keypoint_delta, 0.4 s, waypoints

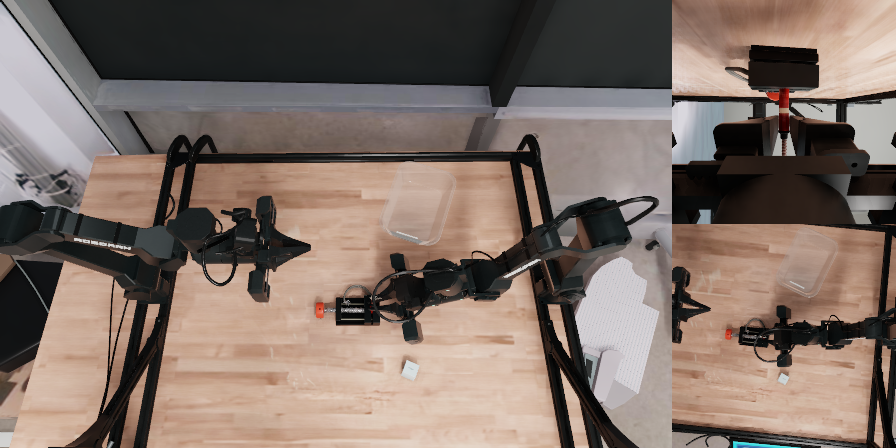R 60 964 276, -92 38 -10, 11 1 -99, 11. Camera 1033, -2 90 44, 100 2 0

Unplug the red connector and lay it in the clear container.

R502487504502499489500499510
